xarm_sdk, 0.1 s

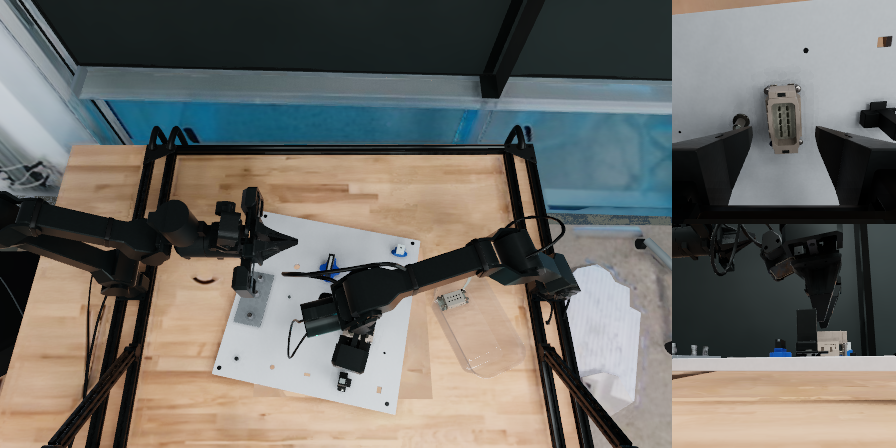R 415 113 87, -1 0 -100, 28 96 0, 52. Camera 456 316 1024, 1 -42 -91, -100 -2 0
arm.set_servo_cartesian([414.8, 113.4, 86.7, -179.9, -0.4, 164.0])
arm.set_gripper_position(556)

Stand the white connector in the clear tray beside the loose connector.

arm.set_servo_cartesian([413.9, 113.5, 74.4, -179.9, -0.4, 164.1])
arm.set_gripper_position(485)
